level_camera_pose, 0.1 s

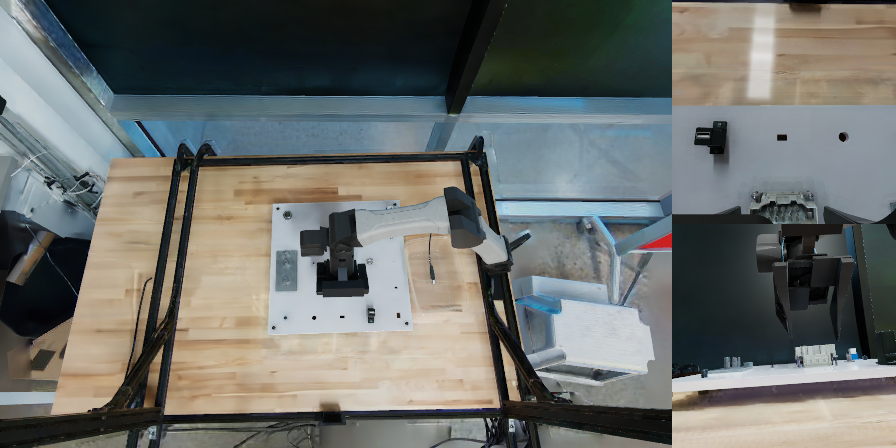R 7 997 251, 1 84 -54, -100 -1 -2, 72. Camera 1078, -1 92 39, 100 1 0
R502749313501584446400499498072

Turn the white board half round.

R502750313501584446400500498073
